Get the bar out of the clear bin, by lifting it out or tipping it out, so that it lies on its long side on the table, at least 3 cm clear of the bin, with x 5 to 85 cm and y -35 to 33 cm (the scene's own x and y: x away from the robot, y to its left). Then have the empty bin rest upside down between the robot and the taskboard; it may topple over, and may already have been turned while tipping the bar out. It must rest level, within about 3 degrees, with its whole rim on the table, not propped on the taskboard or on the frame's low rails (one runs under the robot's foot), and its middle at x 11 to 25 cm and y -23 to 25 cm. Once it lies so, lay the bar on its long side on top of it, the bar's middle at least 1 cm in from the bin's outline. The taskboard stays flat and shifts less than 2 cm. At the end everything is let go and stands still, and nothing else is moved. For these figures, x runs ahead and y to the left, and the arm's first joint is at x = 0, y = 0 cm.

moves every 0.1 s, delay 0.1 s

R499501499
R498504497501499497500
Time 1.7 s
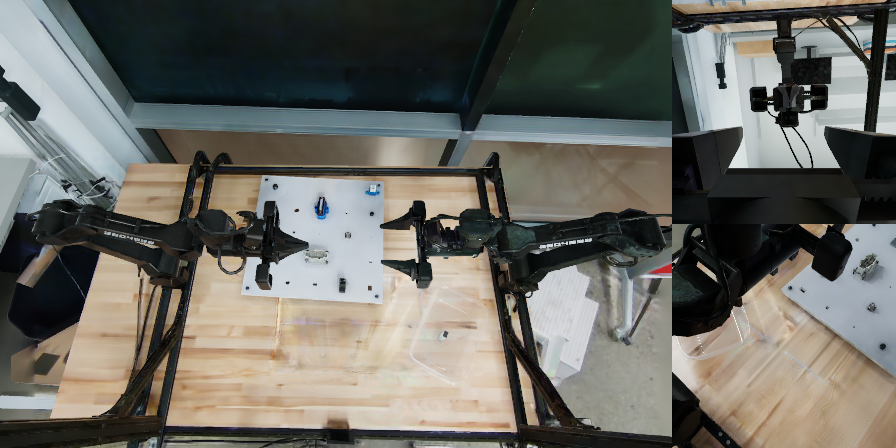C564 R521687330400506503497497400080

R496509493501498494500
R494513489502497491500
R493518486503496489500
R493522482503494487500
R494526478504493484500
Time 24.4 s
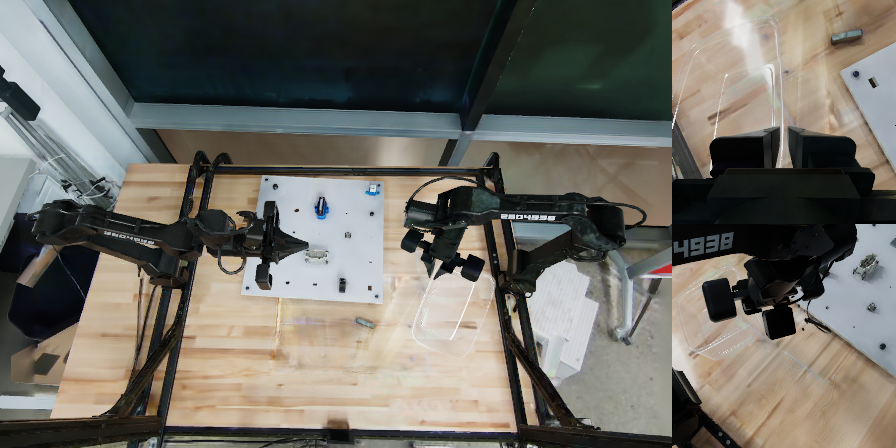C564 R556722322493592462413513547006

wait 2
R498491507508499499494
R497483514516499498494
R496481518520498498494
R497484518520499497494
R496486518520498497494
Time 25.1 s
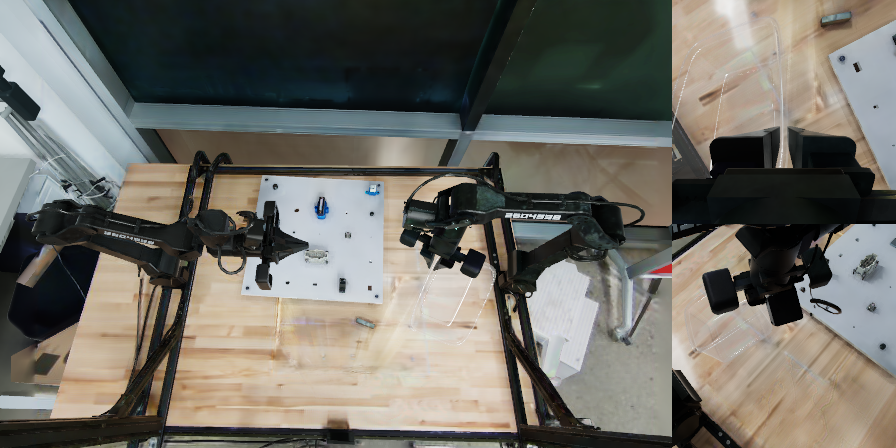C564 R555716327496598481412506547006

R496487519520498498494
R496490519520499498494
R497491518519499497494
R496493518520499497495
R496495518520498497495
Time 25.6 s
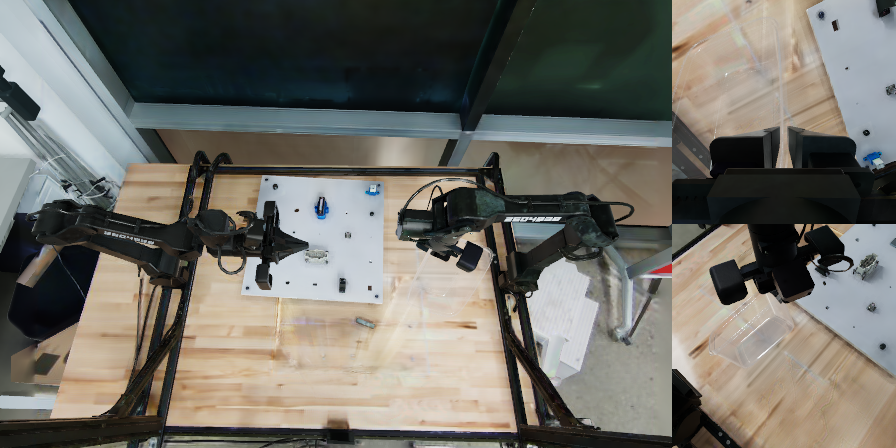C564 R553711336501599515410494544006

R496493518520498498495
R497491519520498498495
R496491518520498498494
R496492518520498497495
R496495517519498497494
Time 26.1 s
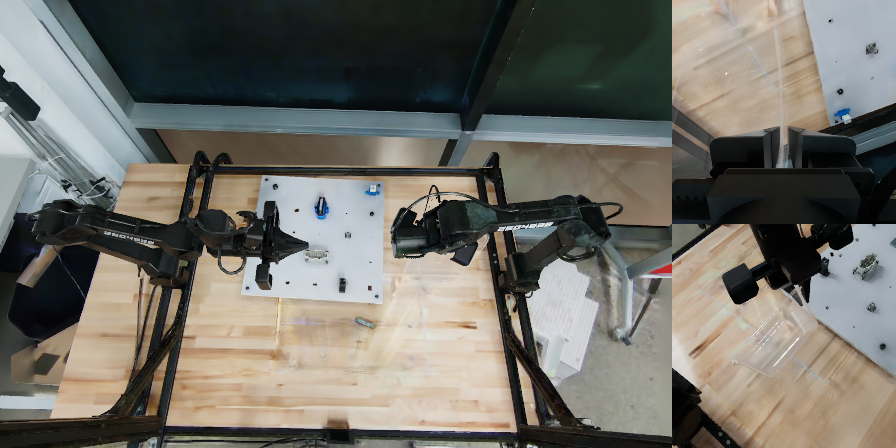C564 R551707345503588548408483536006

R496497517519498497495
R497499518520499498494
R496500518520499498495
R496505517520498497494
R496508517520498497495
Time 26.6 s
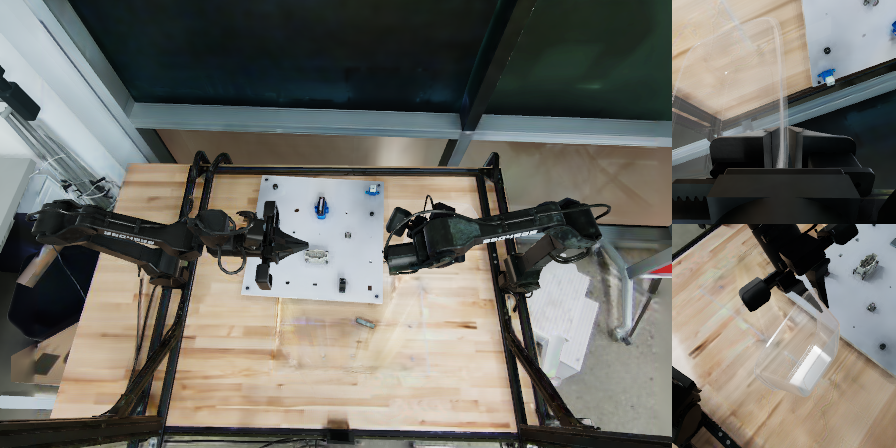C564 R549707353504567574406477526006

R495512517520498498495
R496514517520498498495
R496516516518498498494
R496515513516499498495
R497513510513499498495
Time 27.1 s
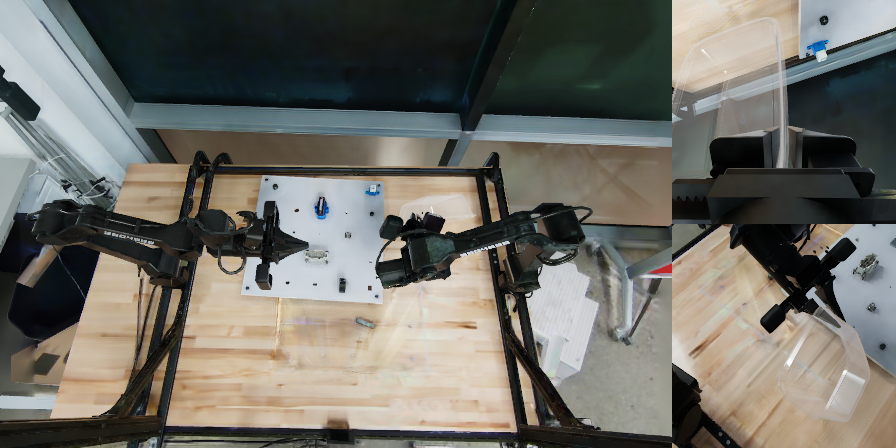C564 R546714362503539592405474514006

R498510508510499499494
R498509506507499499494
R499507505506499499494
R499506504505500499494
R499505503504500500495
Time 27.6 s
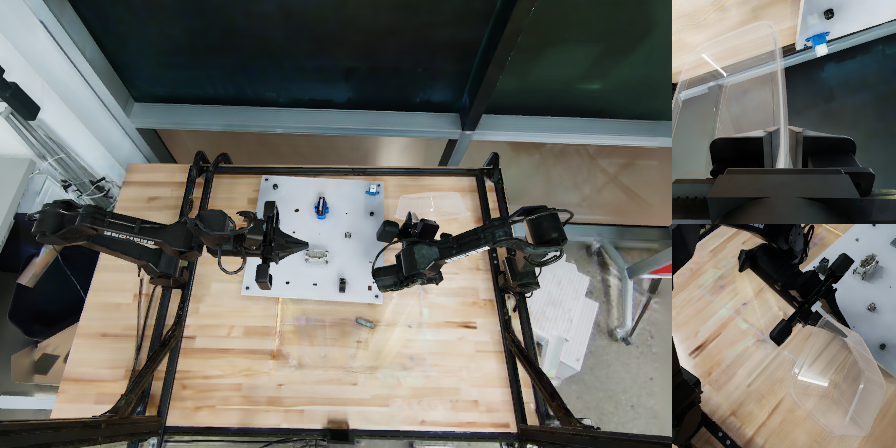C564 R545719365502525597404474509006

R499505503503500500495
R499505503503499500495
R500505504504499499495
R500503502503500499495
hold
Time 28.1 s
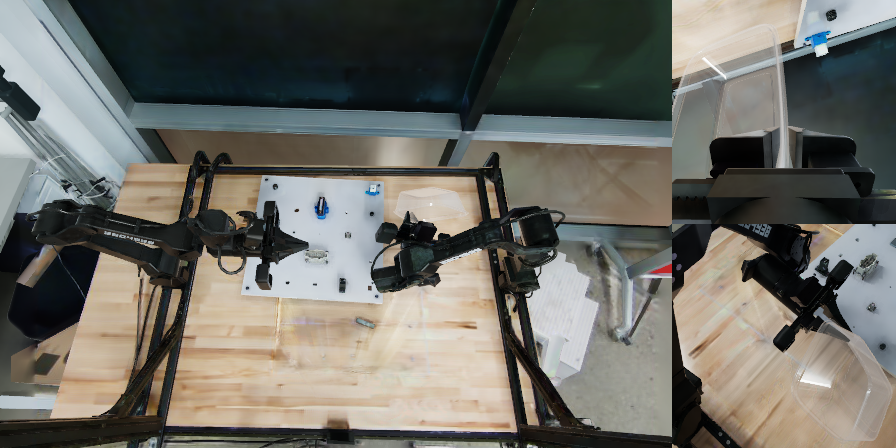C564 R545721367501520598404474506006

hold
hold
hold
hold
hold
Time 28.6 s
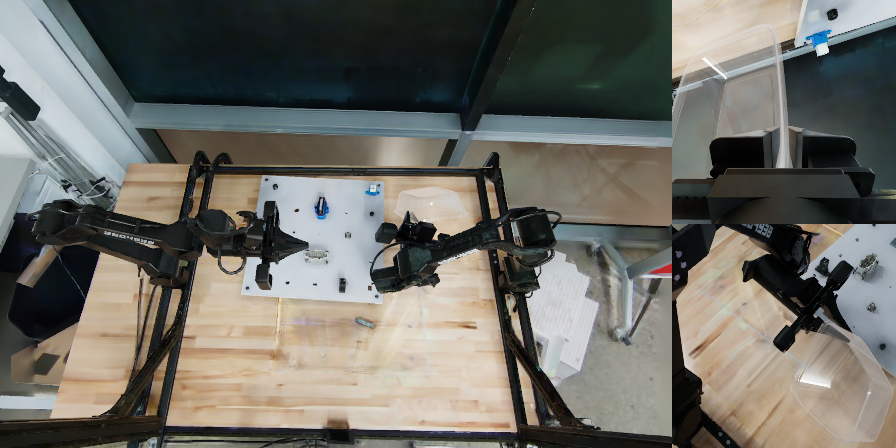C564 R545721367501519598404474506006

R500500500500500500530
R500500500500500500530
R501505489500494497524
R502510477500488494506
R503513471500485492500
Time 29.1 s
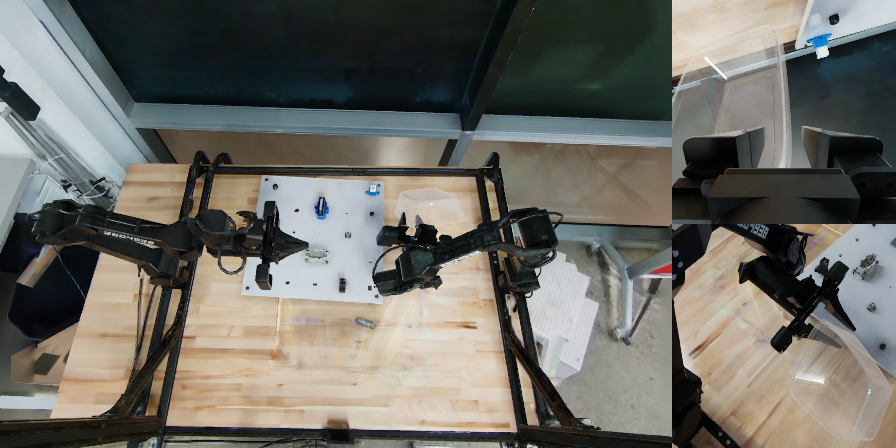C564 R546721366500518598403476504035

R503514472500485493500
R505515473500485493500
R505516474500485492500
R505519475500486492500
R506522477500486493500
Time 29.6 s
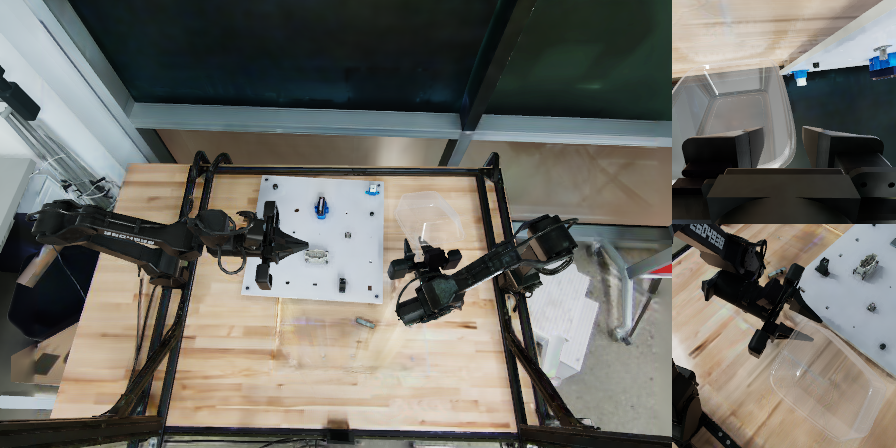C564 R548729350474520594404489476036

R507523479500486493500
R507524480500486492500
R507525481500486492500
R507525482500486493500
R508515481500491495500
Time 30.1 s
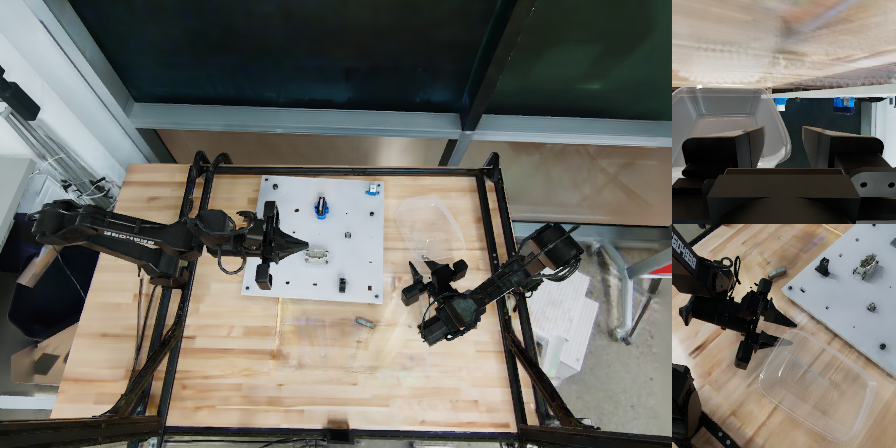C564 R551741340455524586412502453036

R508505479499497498500
R509499478
R509500478
R505500487
R503482493
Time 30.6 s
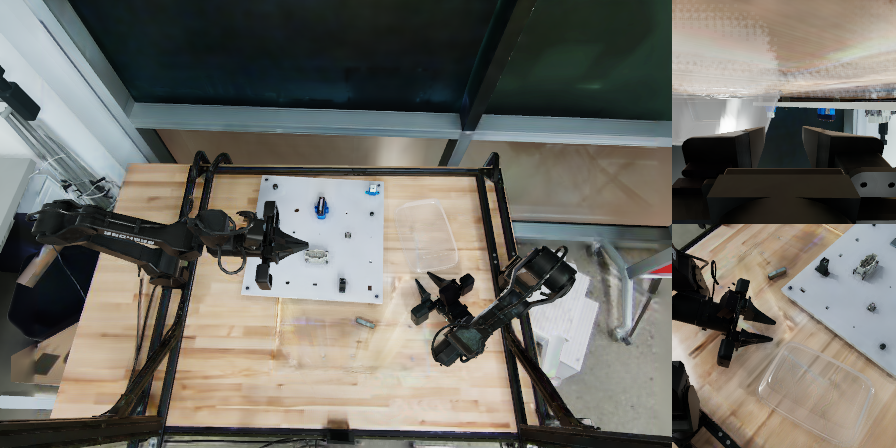C564 R555743331451526583415503448036

R502464493
R502472494
R502491499
R500501500
hold
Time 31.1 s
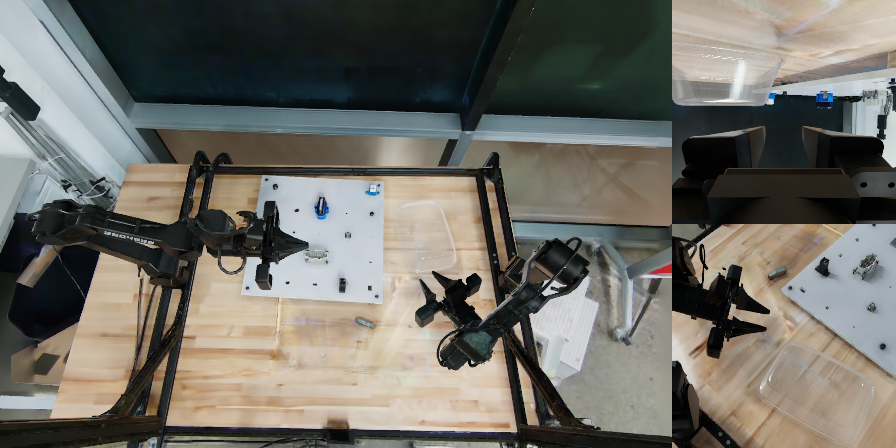C564 R556734328451526583415503448036

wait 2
R500502499499501498500
R500505499498502495500
R498508498497503493500
R497510496495503491500
R496512494493502489500
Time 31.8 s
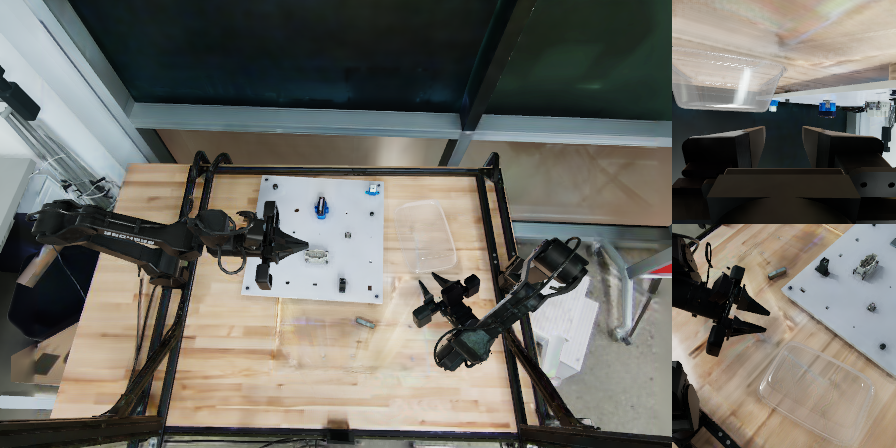C564 R555736327455532584413508451036

R495513493492501488500
R492514491491500487500
R490514488489498487500
R487513485488496486500
R484512482487494487500
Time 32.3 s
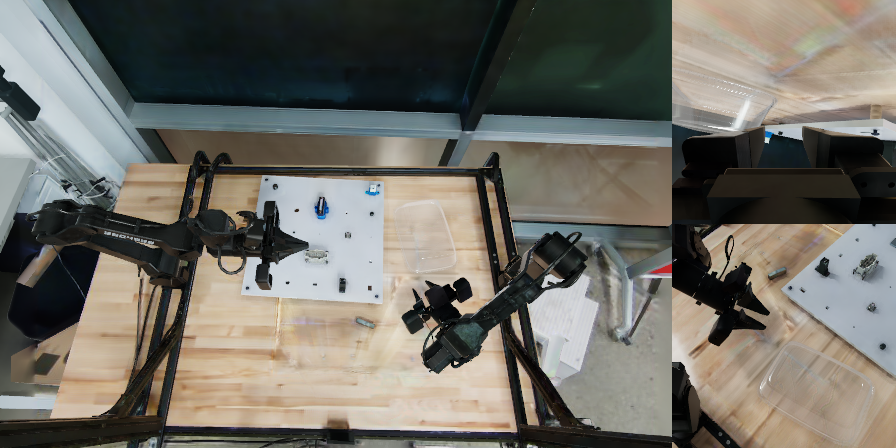C564 R552743323465554577416520449036

R481510480486492488500
R478507478486489489500
R476504477486487491500
R475501477487485493500
R473498478488484495500
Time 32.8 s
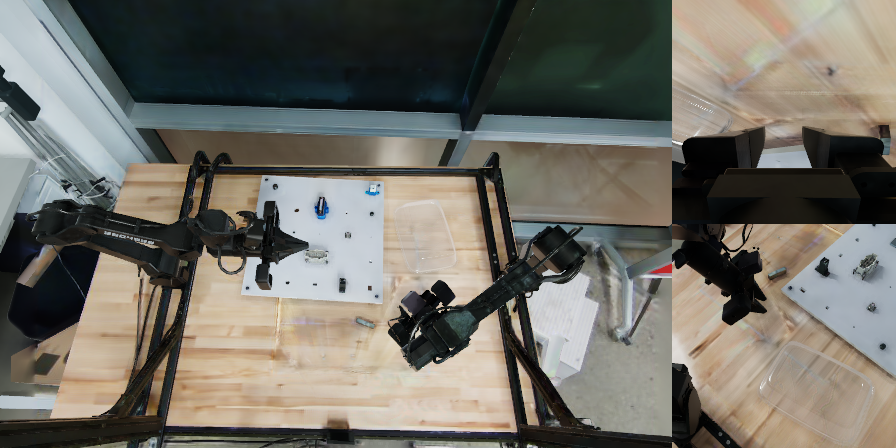C564 R544747314468574559429523433036

R473494478488484497500
R473492480490484499500
R474490482491484501500
R476489484493485502500
R479488486494486502500
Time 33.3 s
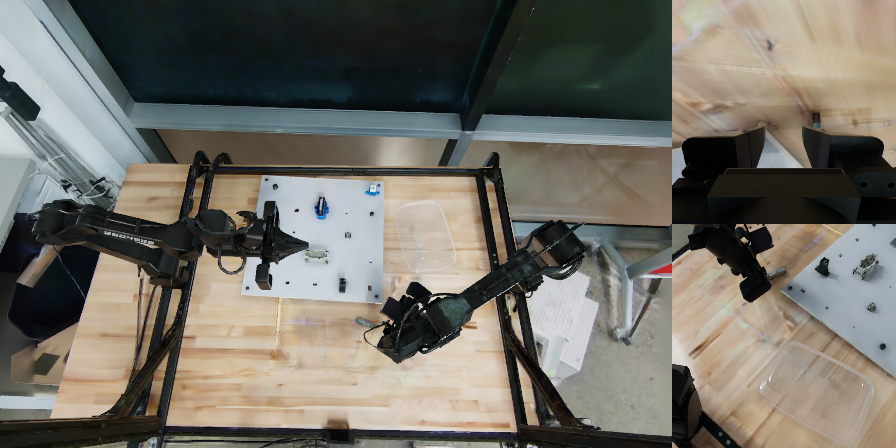C564 R530745304459586532453510412036

R484490489496489502500
R488492492497492502500
R493495496499495501500
R497497497
R499499499
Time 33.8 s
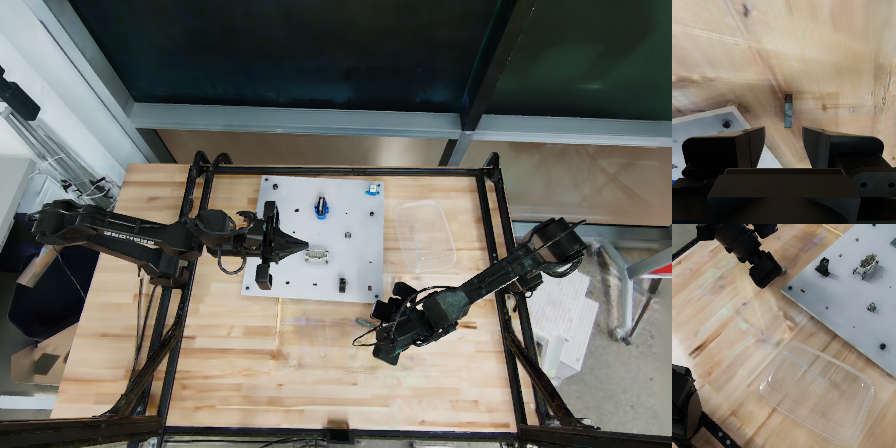C564 R524741300454586520466504406036

hold
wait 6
R493511502
R486522502
R484526503
R486523504
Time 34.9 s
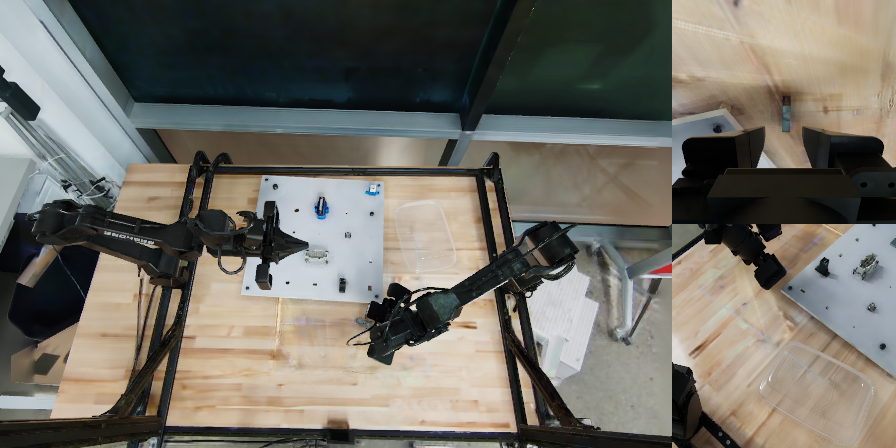C564 R521745300454586520467504406036

R489518503499500501492
R492515503499500501492
R496508502500500500467
R499503500500500499471
R499500499500500500484
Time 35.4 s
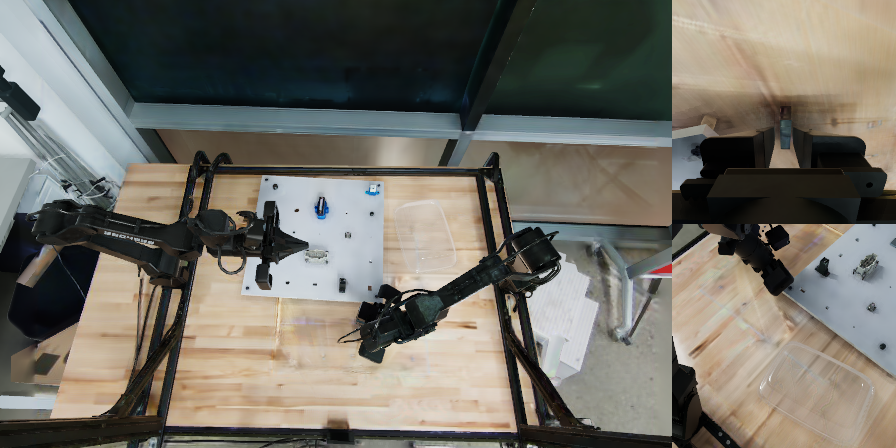C564 R516754302453586519467503406013

R500501500500500500491
R500500500500500500491
R500500500500500500491
R502487502
R503473504
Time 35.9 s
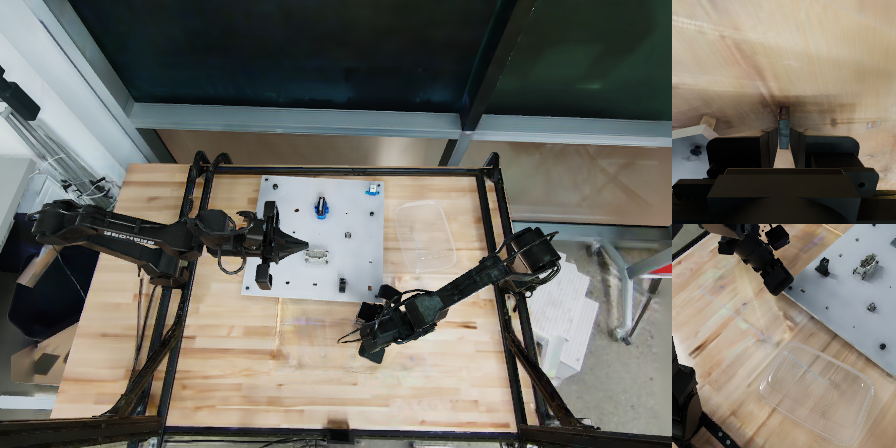C564 R517753302453586519467503406010

R510462515500506500491
R517458524500512500491
R512473517500509501491
R504490506500503501491
hold
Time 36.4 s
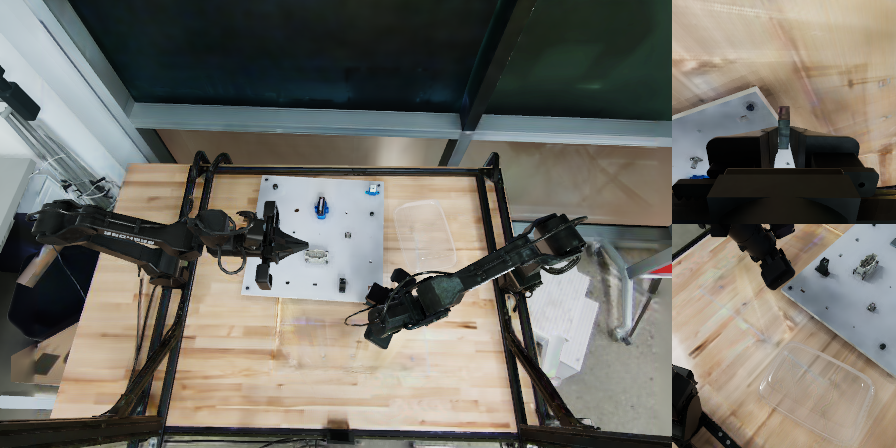C564 R521738308456586525457504410010

hold
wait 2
R507492510500504500491
R515486521500509500491
R519482527500511500491
R512490517500507500491
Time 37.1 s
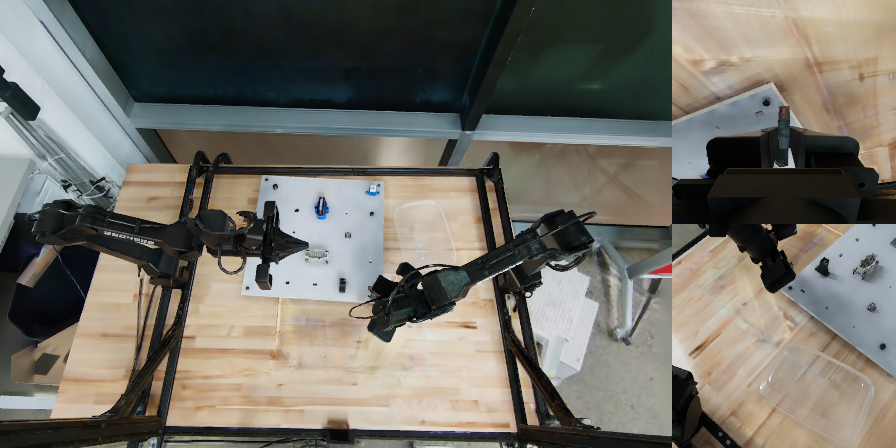C564 R525734313457586528451504413010

R513493518500506500491
R518492524500508500491
R521488529500510500491
R514493518500506499491
R514495518500506499491
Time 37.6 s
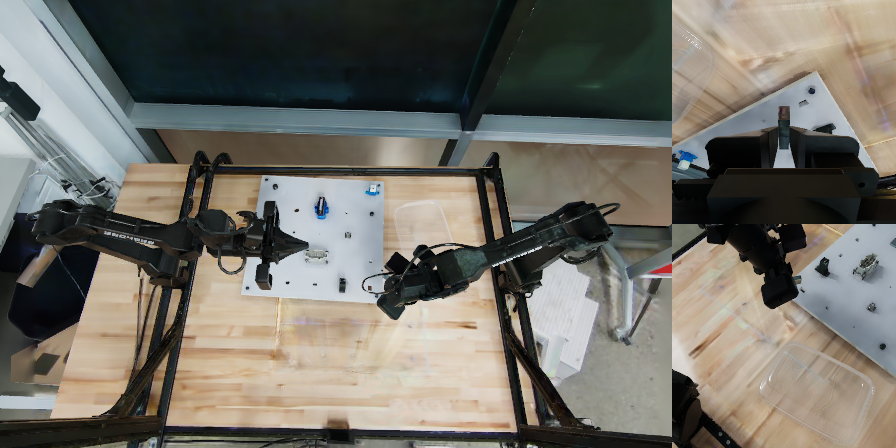C564 R533729324462586533439504421010

R518495524500508500491
R522495531500510500491
R514497519500505500491
R514498518500505500491
R518498524500507500491
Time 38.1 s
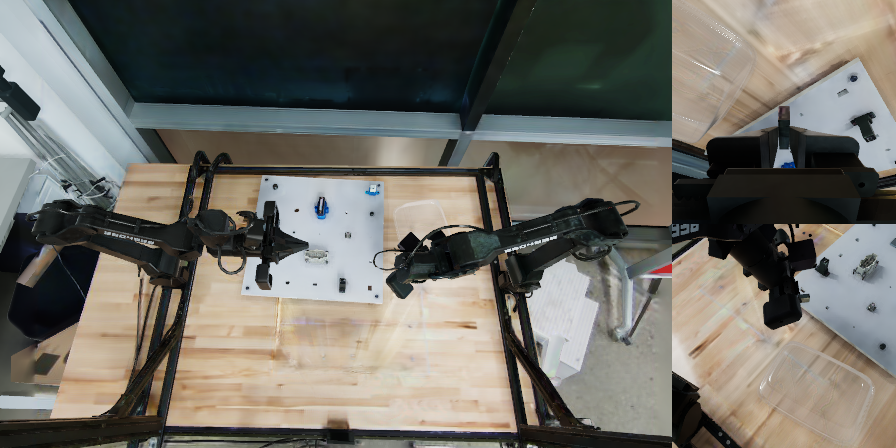C564 R540727335466586537431503428010

R522497531500510500491
R514498519500506500491
R513500518500506500491
R518501524500508500491
R523501530500510500491
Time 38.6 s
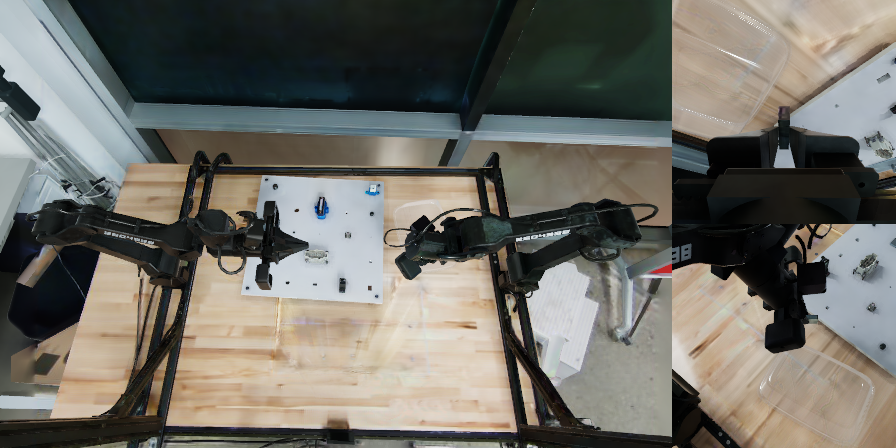C564 R549726346470586541422503438010

R514500518500506499491
R513502518500507500491
R515503521500509500491
R517505523500510500491
R513503517500507500491
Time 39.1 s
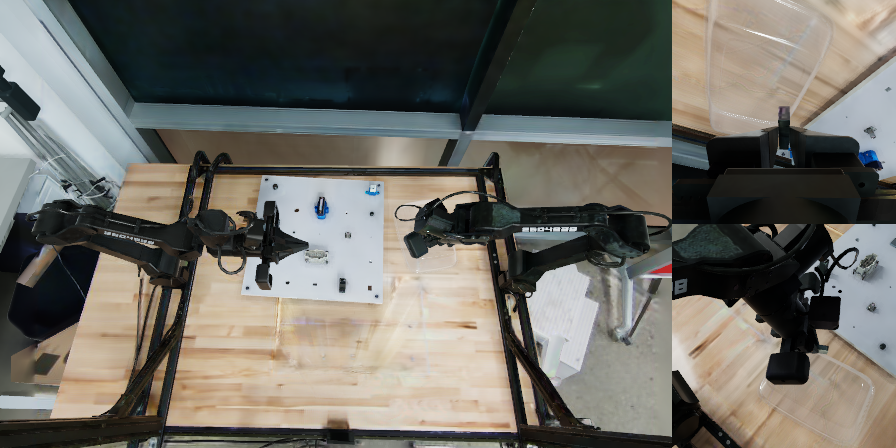C564 R556727356477586545414503449010

R508502510500504500491
R505503508500504500491
R505505508500505500491
R506506508500506500491
R505505506500505500491
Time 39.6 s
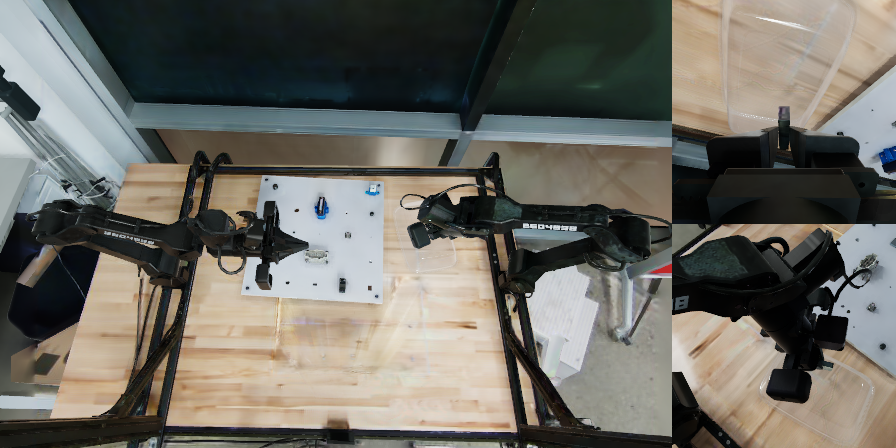C564 R561728363481586547409503458010

R504505505500504499491
R504504504500503500491
R504504504500503500491
R503504504500503500491
R503503504500503500491
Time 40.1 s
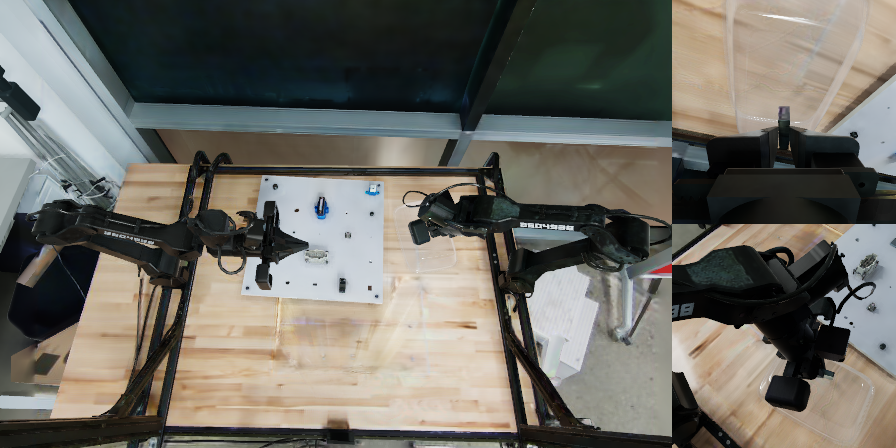C564 R563730365484586548407503463010

R502502503
hold
hold
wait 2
R500506500
R500511500
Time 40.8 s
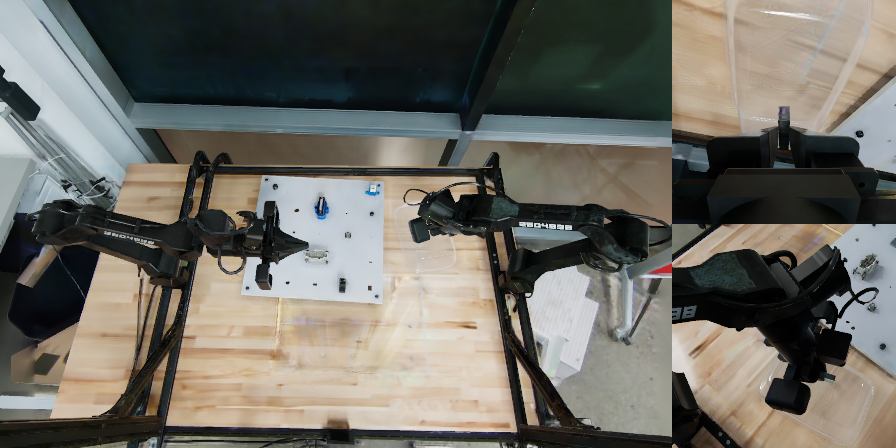C564 R563731366485586548406503466010

R501512500
R500509501
R500506501
R500505500
R500506500
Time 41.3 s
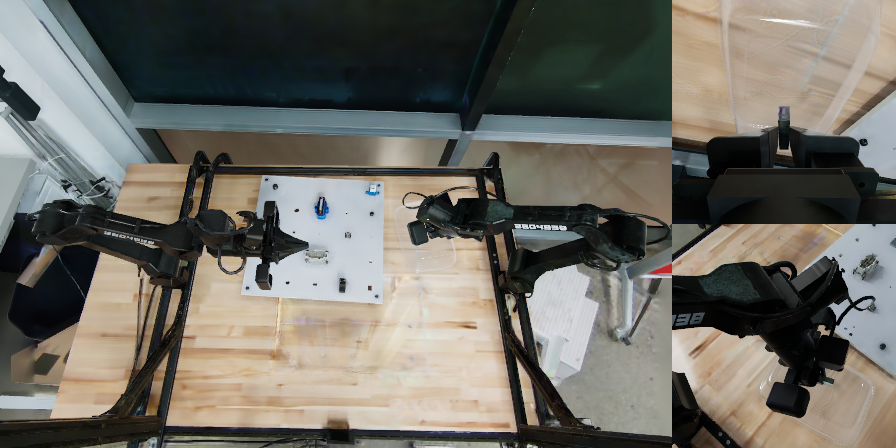C564 R563735366485586549406503466010

R500506500
R500506500
R500505500
R500503500
hold
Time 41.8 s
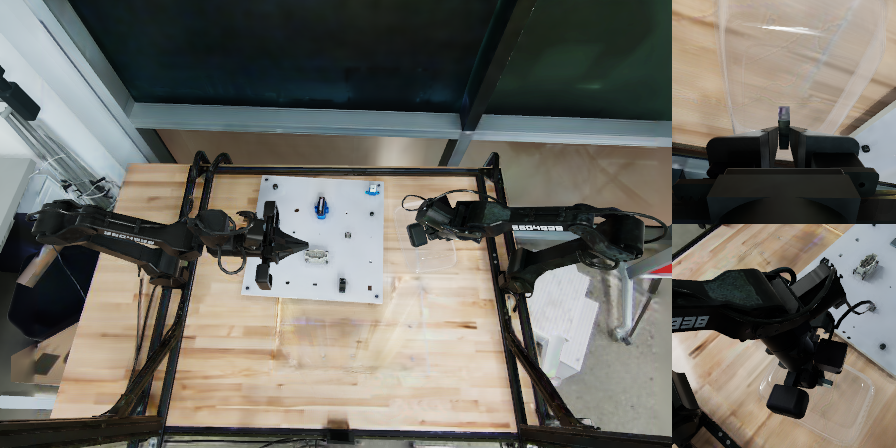C564 R563738366485586548406503466010

hold
hold
R500500500500500500523
R500500500500500500523
R501500500500500500518
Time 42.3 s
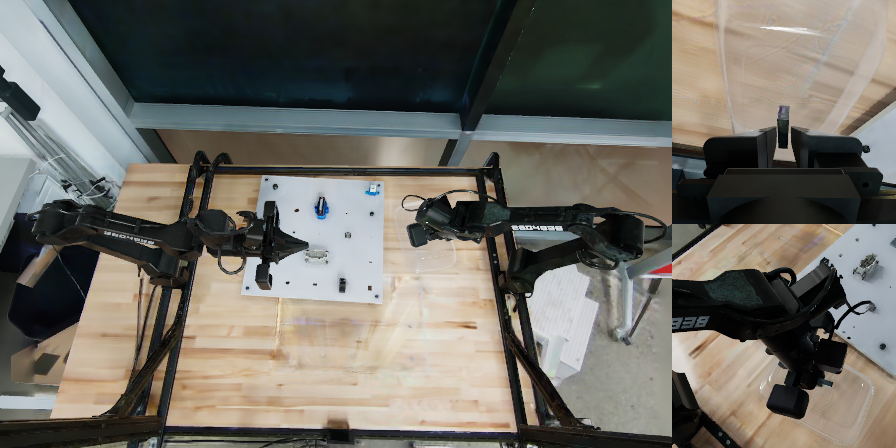C564 R563738366485586548406503466021

hold
hold
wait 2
R500488500500500500506
R500475499500500500506
R501462498500500500510
